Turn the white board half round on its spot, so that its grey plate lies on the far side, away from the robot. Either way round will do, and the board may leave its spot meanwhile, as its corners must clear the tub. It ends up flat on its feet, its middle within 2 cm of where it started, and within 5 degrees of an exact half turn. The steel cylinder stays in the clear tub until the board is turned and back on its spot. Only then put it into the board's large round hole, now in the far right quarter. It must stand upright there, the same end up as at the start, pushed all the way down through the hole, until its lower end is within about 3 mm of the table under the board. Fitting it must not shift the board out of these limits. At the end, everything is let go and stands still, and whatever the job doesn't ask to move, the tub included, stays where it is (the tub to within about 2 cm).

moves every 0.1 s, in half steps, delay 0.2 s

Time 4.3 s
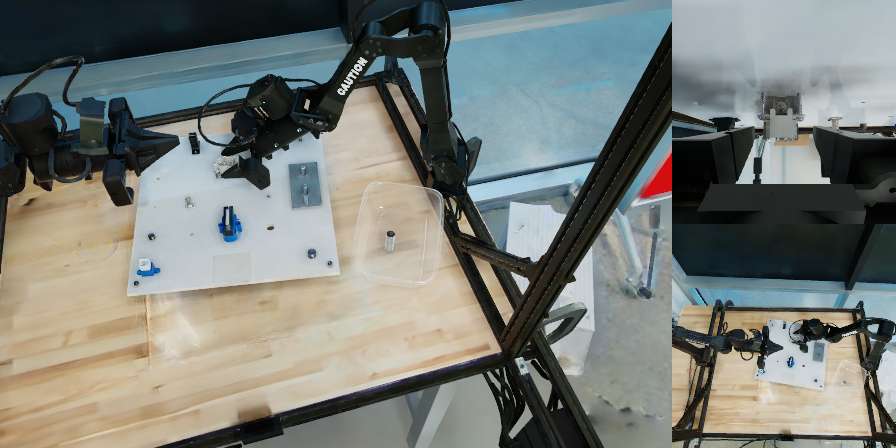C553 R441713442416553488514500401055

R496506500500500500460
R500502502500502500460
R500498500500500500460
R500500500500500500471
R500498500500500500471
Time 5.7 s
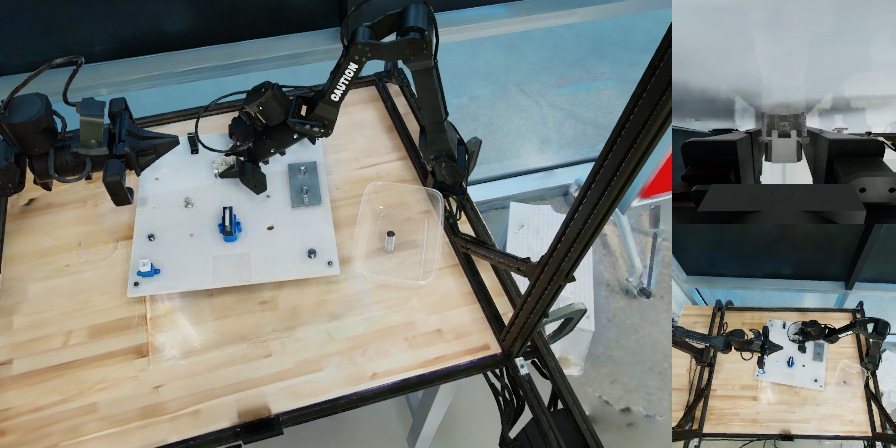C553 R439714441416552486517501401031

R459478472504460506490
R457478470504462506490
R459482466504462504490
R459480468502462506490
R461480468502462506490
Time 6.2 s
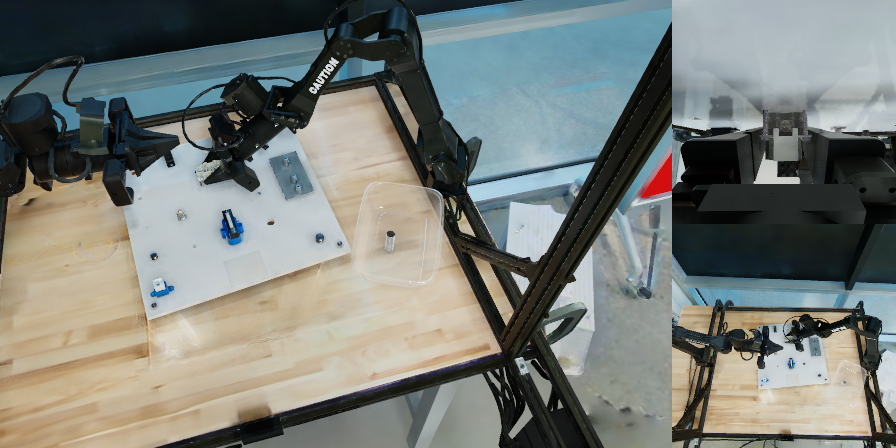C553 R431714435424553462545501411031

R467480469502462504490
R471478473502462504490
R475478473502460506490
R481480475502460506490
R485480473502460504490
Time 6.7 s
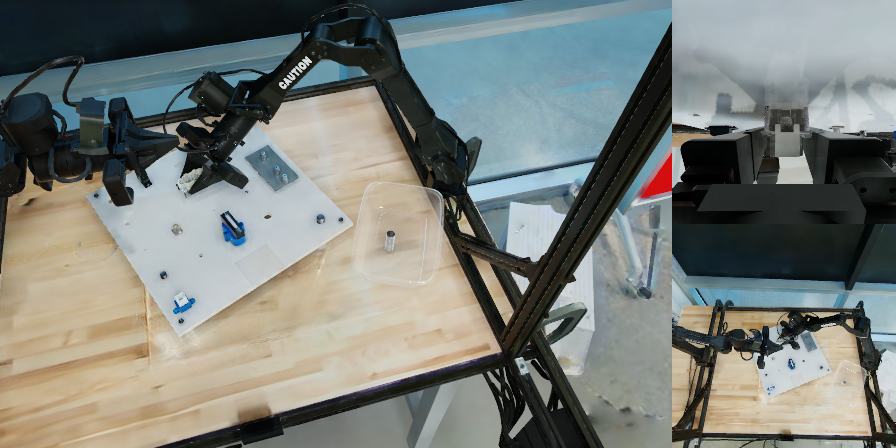C553 R424714427440553440571501430031

R489482478502464504490
R491482476500464504490
R491482476500462506490
R493480474500462504490
R495482476500468504490
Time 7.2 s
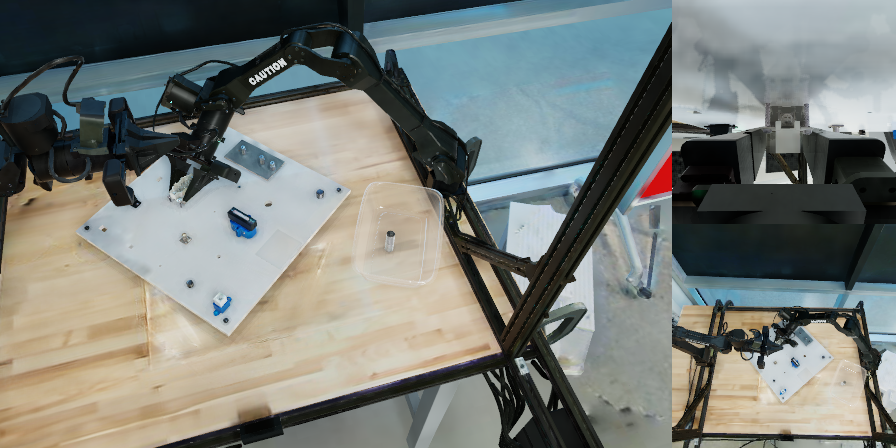C553 R422713422460553425588500453031

R495480484500476506490
R498490492498488504490
R500496498498498502490
R500500500500500500490
R500500500
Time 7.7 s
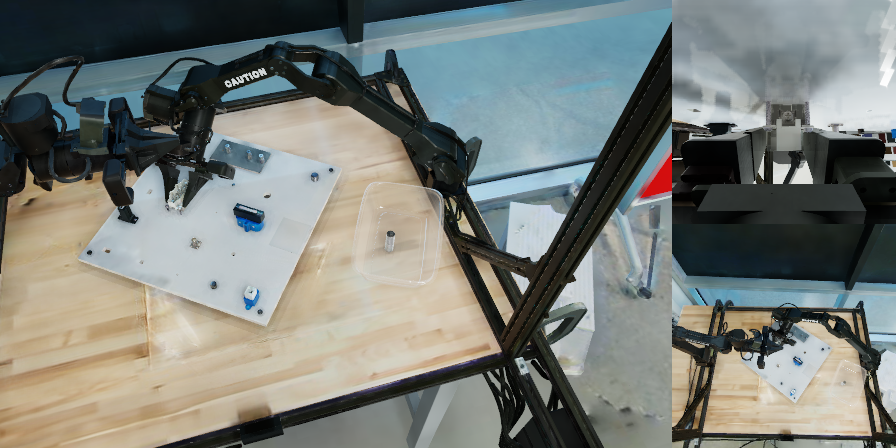C553 R422713418476553419596500472031

R498502502500500500490
R502506502
R500506502500500500490
R502504502
R500504502
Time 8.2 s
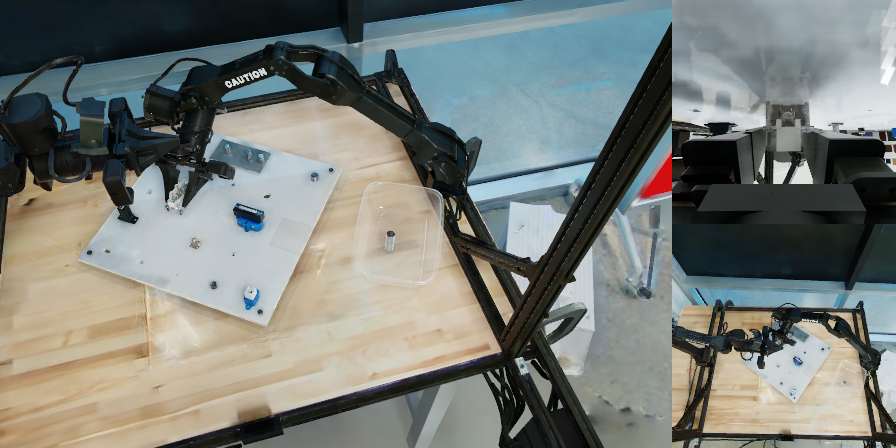C553 R422713418476552418596500472031

hold
hold
R500502500500500500523
R500502502500500500523
R500502502500500500520
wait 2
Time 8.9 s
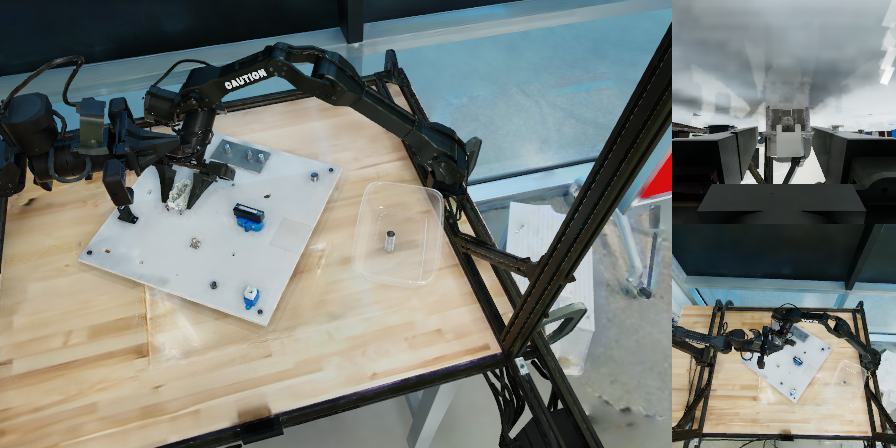C553 R422714418476552418596500472052

R500496498
hold
R504474508
R507448518
R515438519500514500500
R524446511498526502500
R526474499494536502495
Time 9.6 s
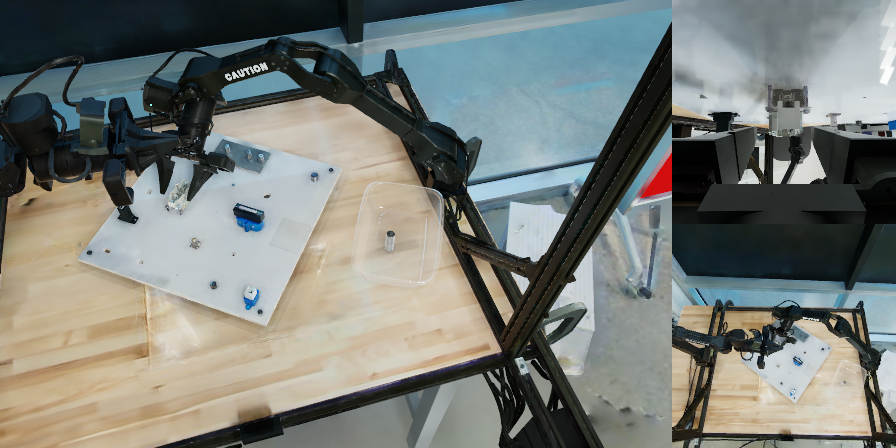C553 R424705421474552419595501470052

R526490491494538504495
R529498487494538504494
R528498491494538502500
R526494491494540504495
R526498489494540504500
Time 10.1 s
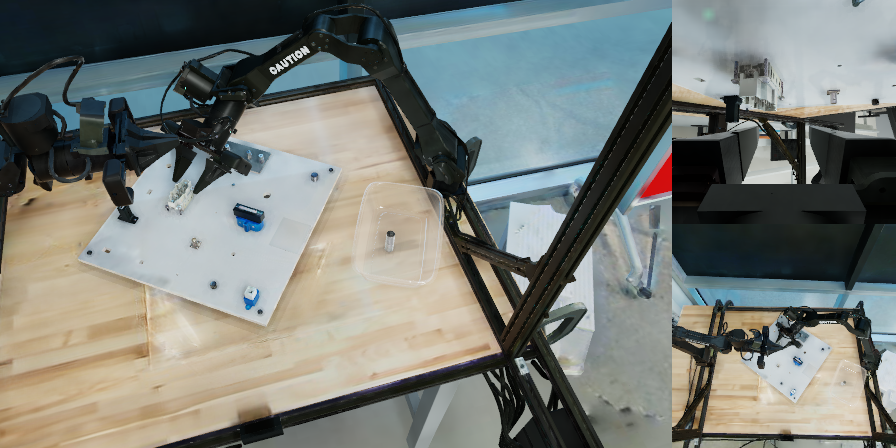C553 R430702419448548430581502441046

R528498491494540504495
R528498493494540504500
R528496491494540506500
R526498489494540504500
R528500491496540504500
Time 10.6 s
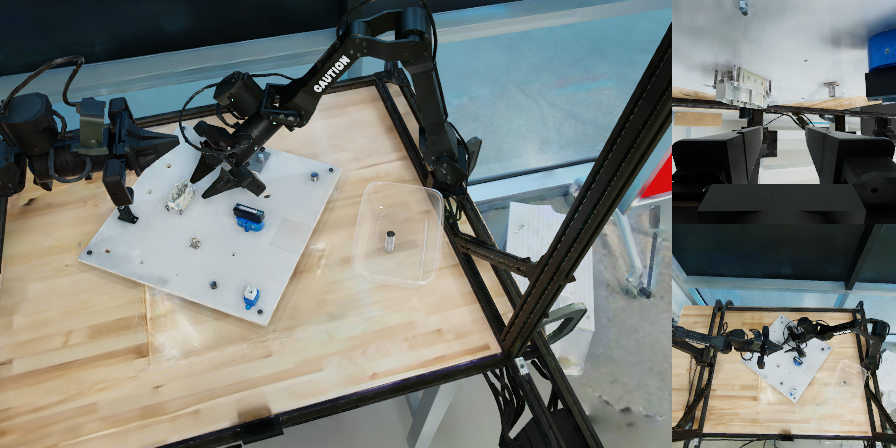C553 R436701417425544450556502417040

R528502491496540504500
R528502493496540506500
R530504493496540506500
R528502495498540506495
R528502495498540506495
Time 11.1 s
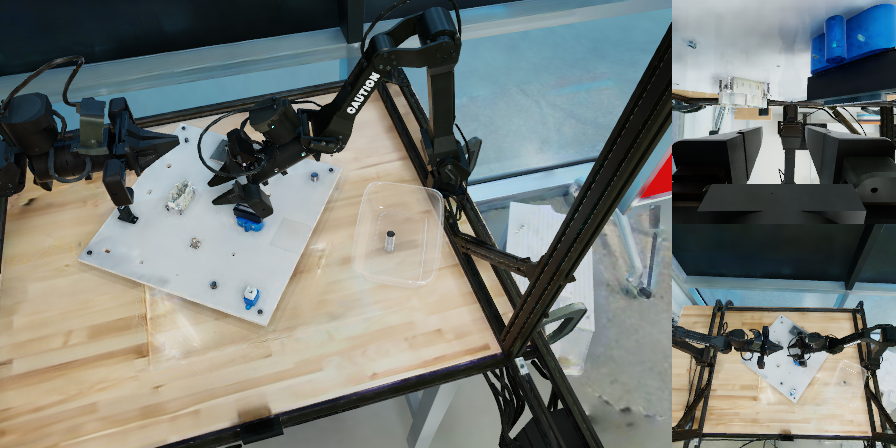C553 R443701414411539477525502403040

R528504491498540506500
R530504491498540506500
R526504493498538504500
R524506495498532502500
R518500497498526504500
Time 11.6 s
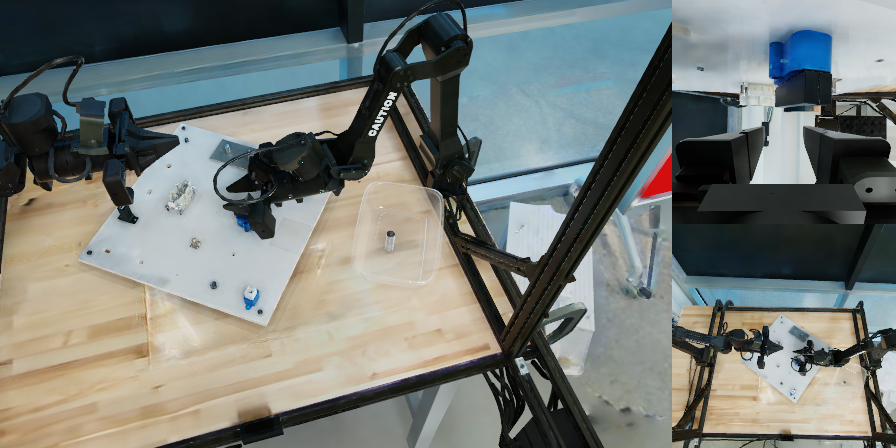C553 R450701412406534509492503400036

R512502498500514502500
R508500496498510502500
R508500498498512502500
R510502498500516502500
R512504496500516502500
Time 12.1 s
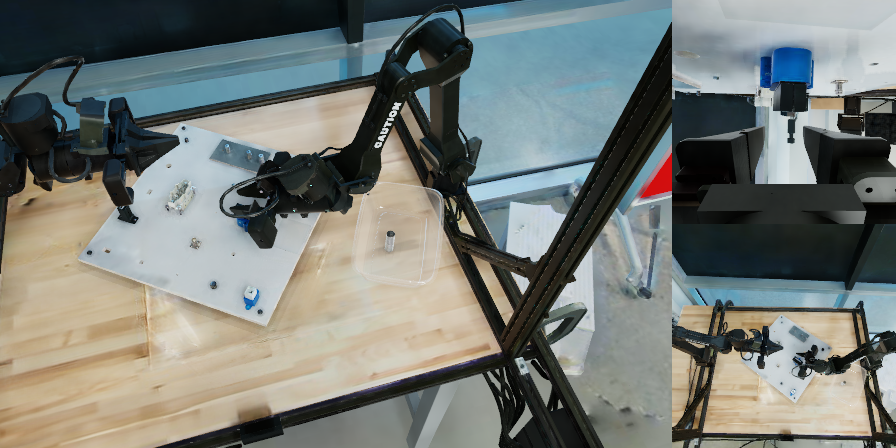C553 R453702411408532522477502403036

R510500496500514504500
R508500498500510502500
hold
hold
hold
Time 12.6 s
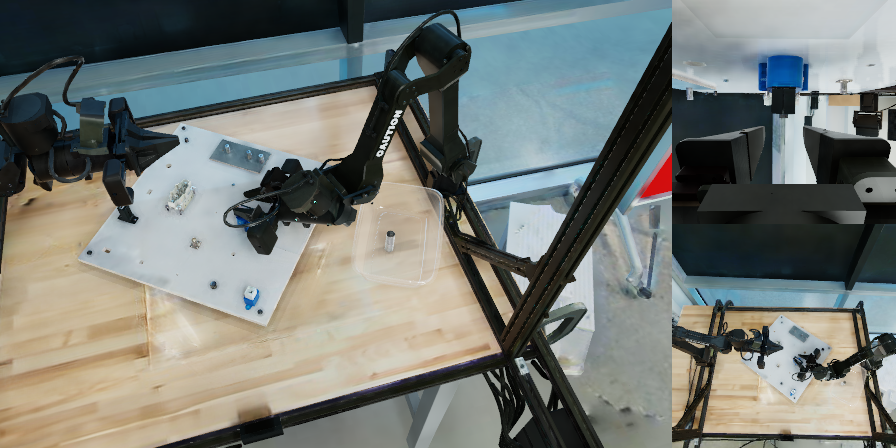C553 R455702411410530531468502405036

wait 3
R492512502
R488526506
R484532507
R486532505
R490524504
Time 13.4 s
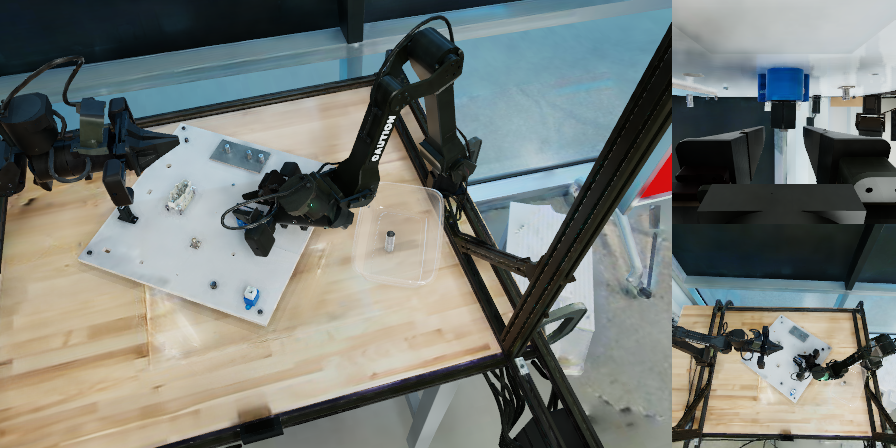C553 R453706412410530532467501406036

R496518500
R498506500500500500465
R500504500500500498465
R500500500498500500478
R500500500500500500484
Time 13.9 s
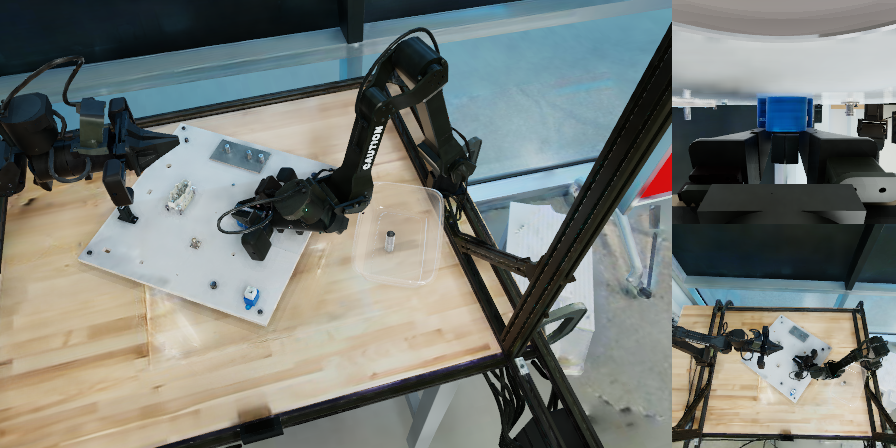C553 R452709413410530532467501406018

R500504500500500500484
R500502498500500500484
R498492500500500502490
R496484500498500506490
R494480498496502506490
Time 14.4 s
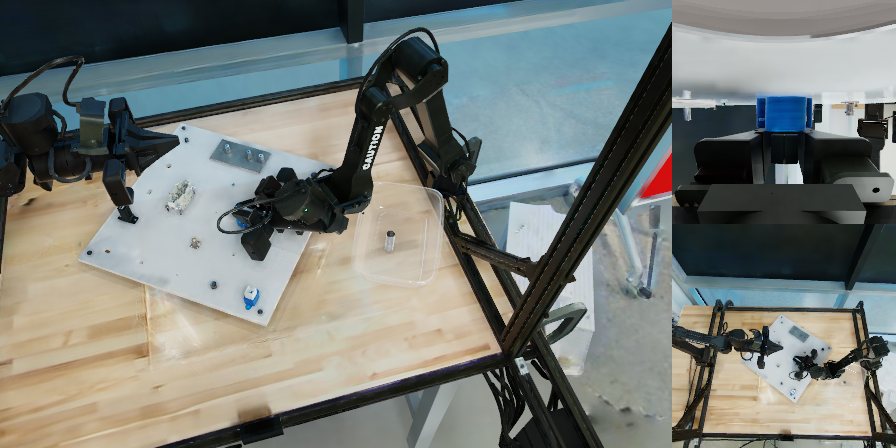C553 R452709413410530532466501406018

R496478496496500506490
R496478500498492506490
R498482502500486506490
R496482506500474508490
R496480508500464508490
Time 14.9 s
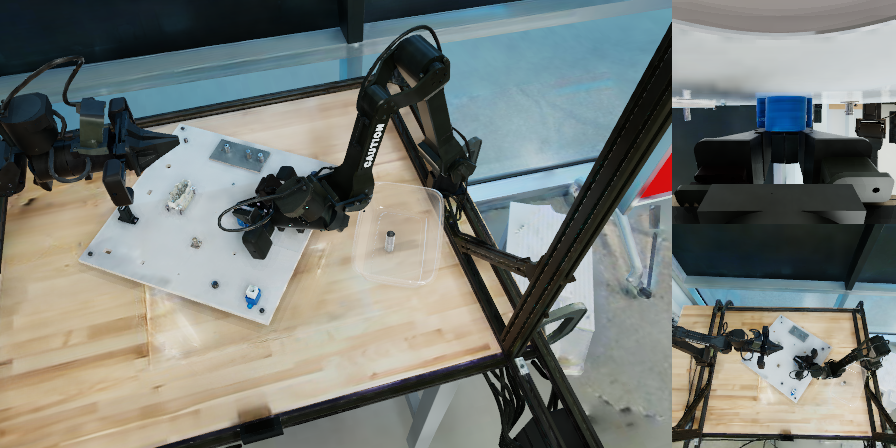C553 R452709413409531528471500404018

R498480512502460506490
R496480510502460506490
R496482510504462508490
R494480512504462508490
R496482512504460506490
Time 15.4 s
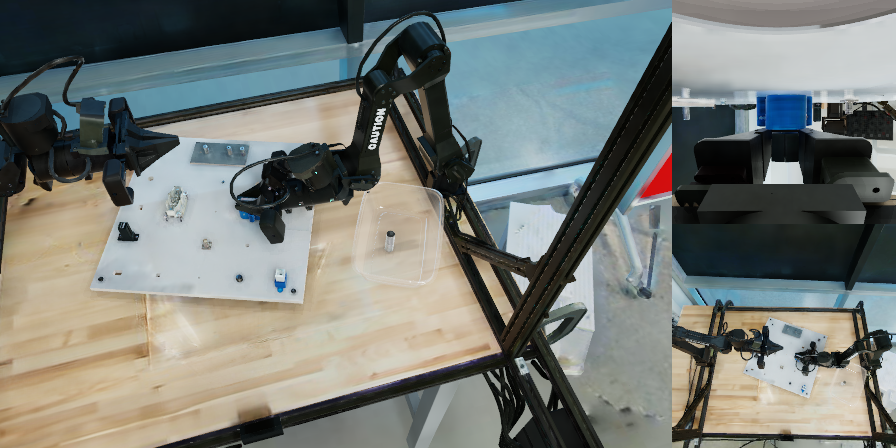C553 R452709417405530499501500400018

R494480510504460506490
R494482510504460506490
R494484510504460506490
R492484512504460506490
R492484510506460506490
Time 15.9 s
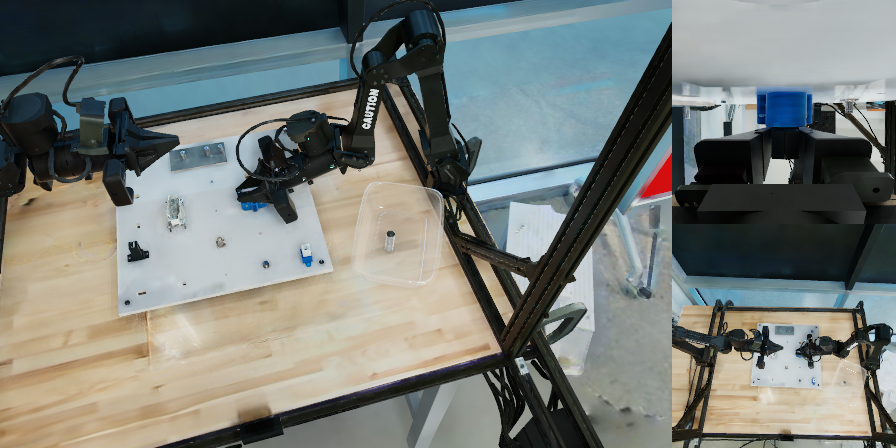C553 R452708421410531469533500406018

R492486510504458506490
R492488512504458504490
R490486510504458504490
R490486510504460504490
R494488510504460504490
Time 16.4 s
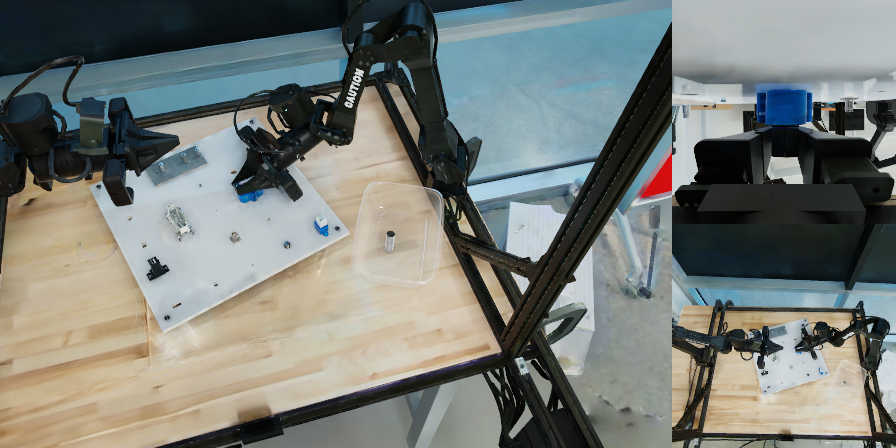C553 R451708424425531441562500421018

R494486512502458504490
R494486510502466506490
R496486506500474506490
R498492498500486502490
R500496500
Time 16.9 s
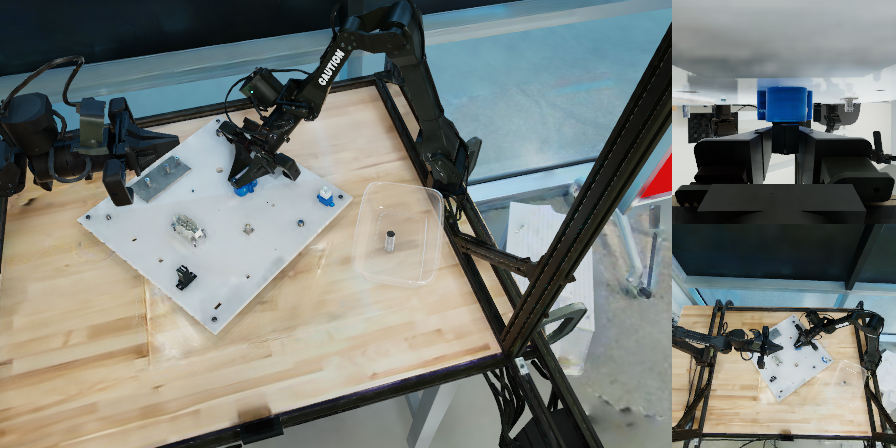C553 R450708427445531423581500442018

R502500496498498502490
R502504496498500500490
R502504498500500500490
R502504496
R502502496
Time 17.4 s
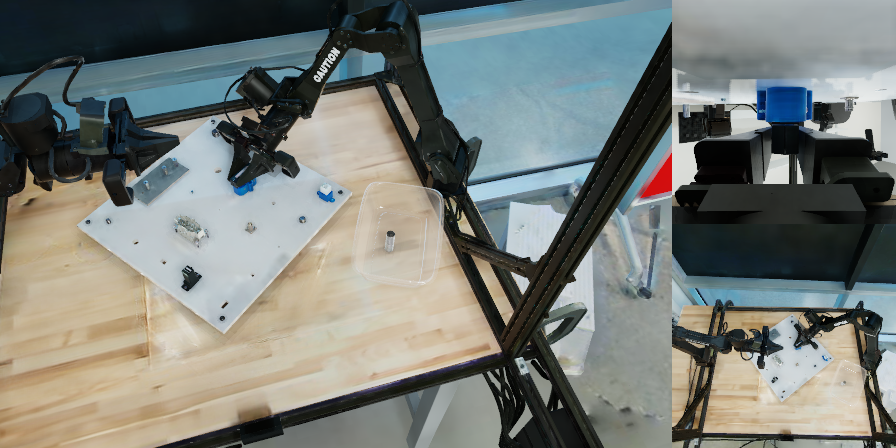C553 R450708427446531422582500443018

R502502496
R502500496
R502502496
R502502496
hold
R500502496
R502502496
hold
R500500498498498500519
R502502498498498498519
R500500496500498500516
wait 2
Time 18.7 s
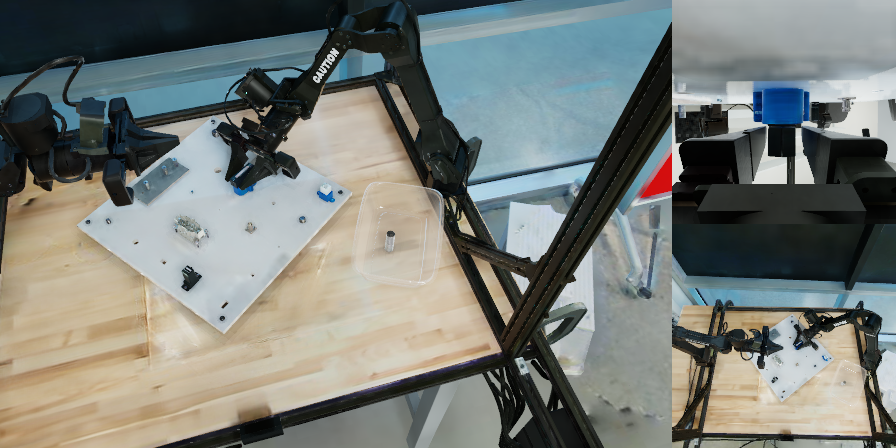C553 R450708426447531421583500445035

hold
hold
R508476510
R513452521
R504454510500516496500
R492468494502530494500
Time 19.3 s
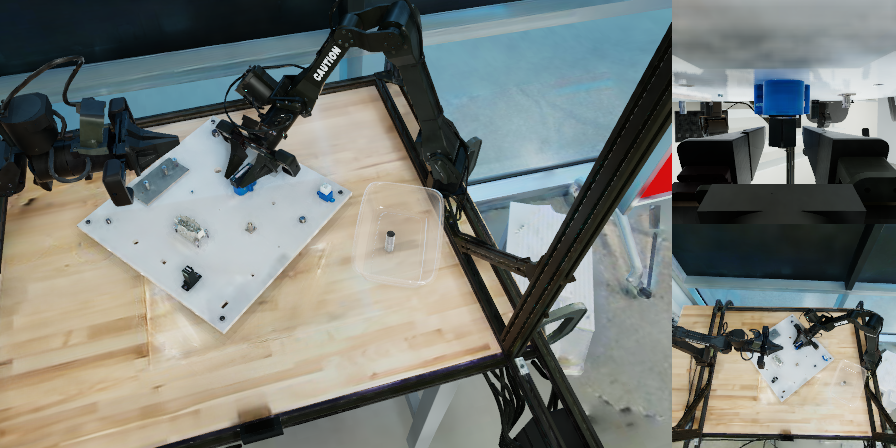C553 R451704428447531421583500444035

R483486483502538492506
R481496483504540492506
R481500481504540492507
R479498479502538492500
R479498479502538492505
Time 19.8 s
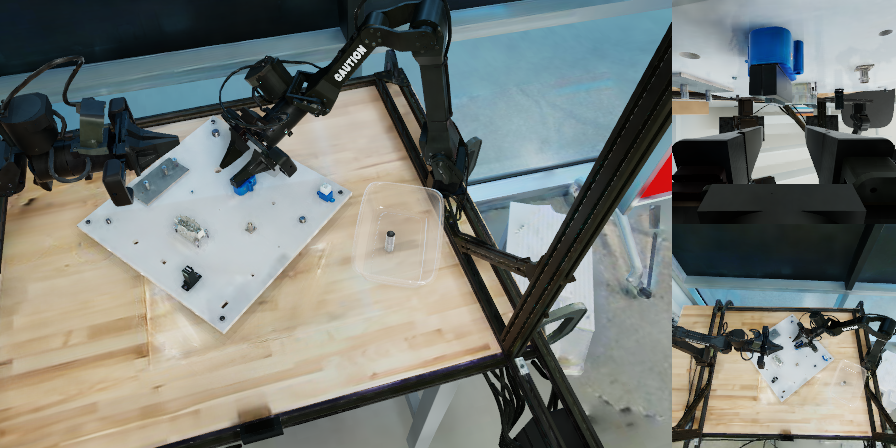C553 R447700425428537441563498422041

R481498479502538492500
R481500481502538492500
R481500481502540492500
R479500483500540492505
R481502481500538492505
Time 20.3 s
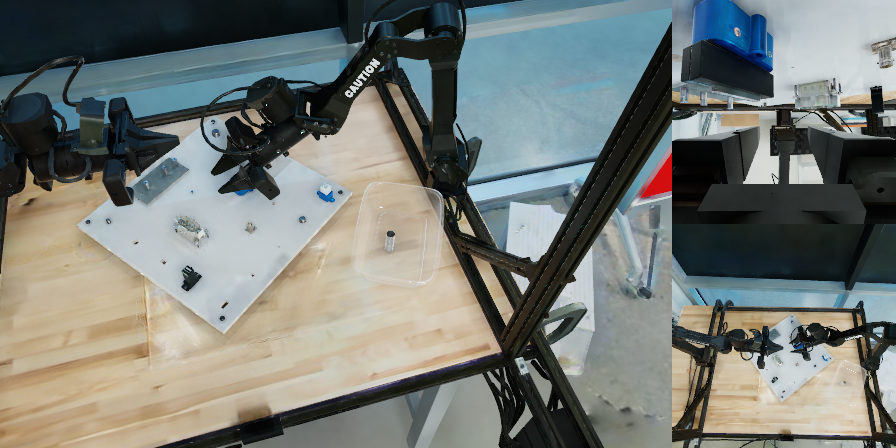C553 R442701420417545468535499406045

R481502481498538492500
R481508481498538490500
R481504481498538490500
R481506479498538490500
R481504479498538492500
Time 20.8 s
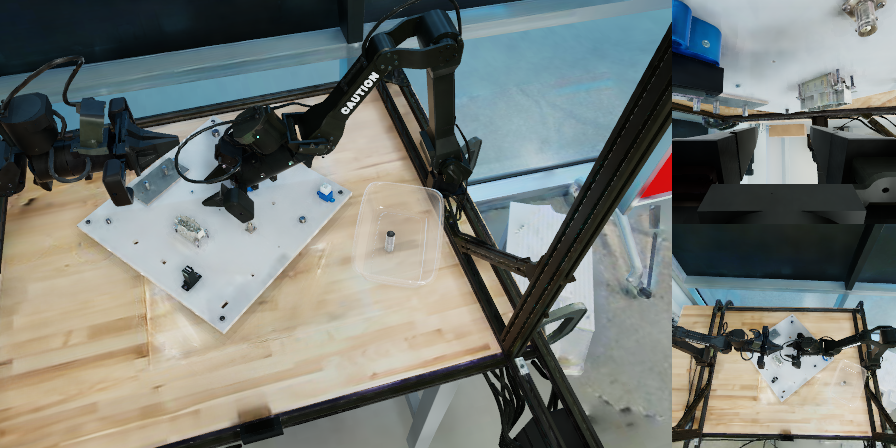C553 R437702415414552497503498400050

R483508481498538490500
R485510481496538490500
R483512479496538490500
R490506490498524494500
R490502490498520496500
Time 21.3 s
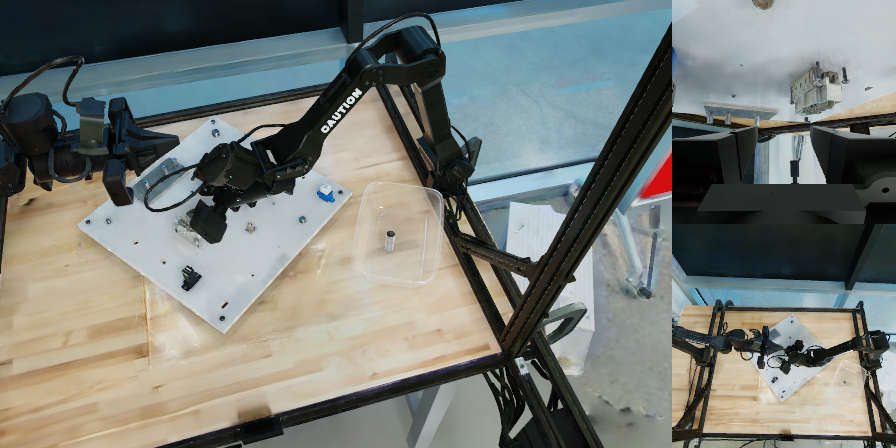C553 R433704410423559524470499405050

R488504490498520494500
R488506488498522494500
R494504494498514498500
R496504494498512498500
R494504492498512496500
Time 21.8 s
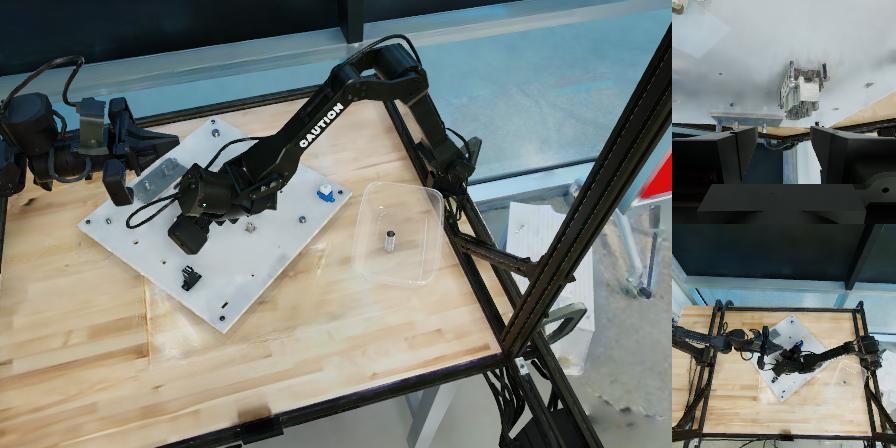C553 R431705408430562535455499411050

R492504490498514496500
R494504492500516498500
R494504494498516496500
R496502498498510498500
hold
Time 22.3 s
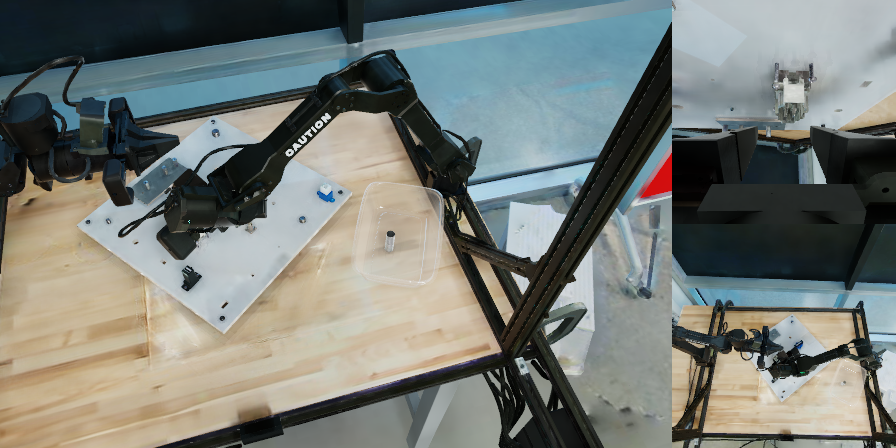C553 R429706406436564543444501417050

hold
hold
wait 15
R496512502
R494524502
R494530502
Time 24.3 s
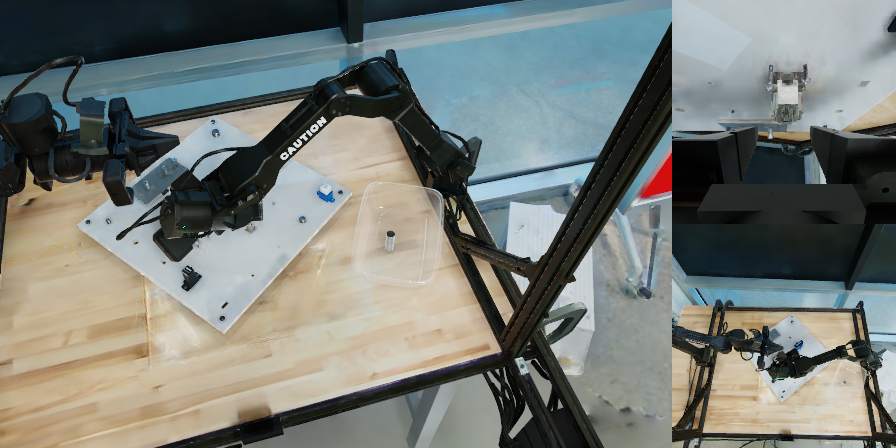C553 R429706406437564544443500418050

R494528502
R496522504
R498514502
R500508500500500500460
R500502500500500500460
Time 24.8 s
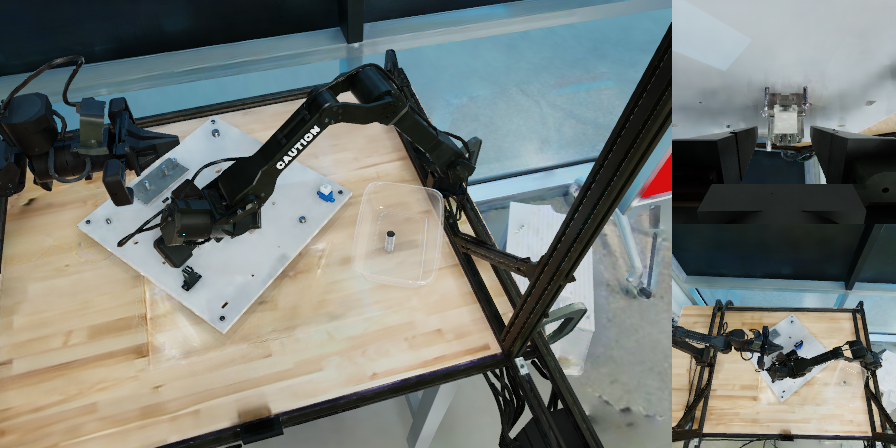C553 R428712406437564544443500418050

R500500500500500500463
R500502500502500498472
R500502502502500498472
R500502500500500500472
R496488500498500504490
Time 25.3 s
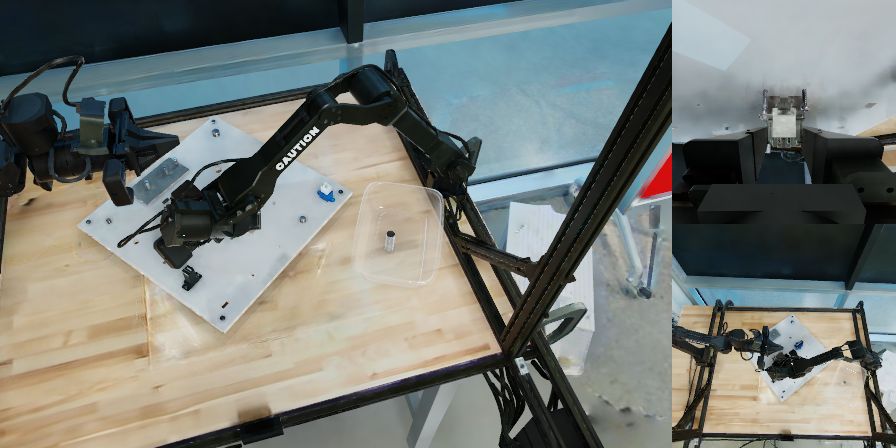C553 R428712406437564544443500418029

R496480502500502506490
R494476498500500506490
R492472500498500508490
R496476500500494506490
R500480494500488506490
R502480492500478506490
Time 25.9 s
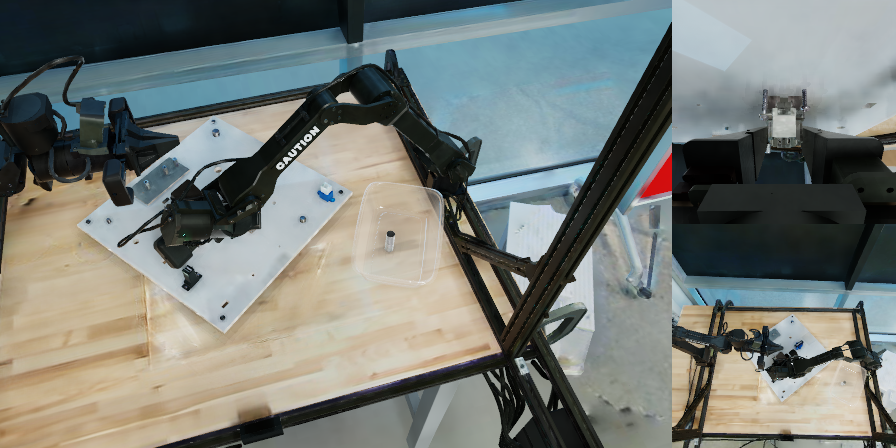C553 R428712406436564543444499417029

R508482488500470506490
R512482488500466506490
R512482492502468506490
R516482491502466506490
R522482493502466506490
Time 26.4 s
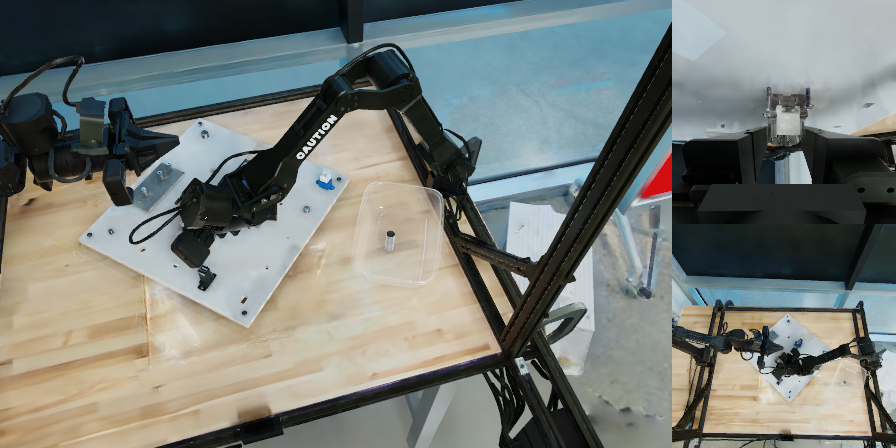C553 R431711404428564528463499407030

R524480493500466506490
R524482495500468506473
R526486495500466504473
R528482497502466506473
R530484501502466506490
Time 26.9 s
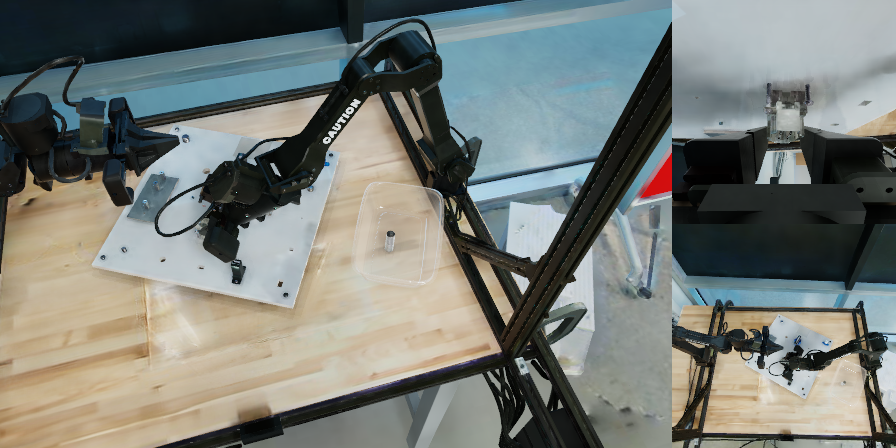C553 R439711404423563505493499400029

R528486501502466506490
R514484499500478506490
R506482498500486506490
R508484500500486504490
R508490502500490502490
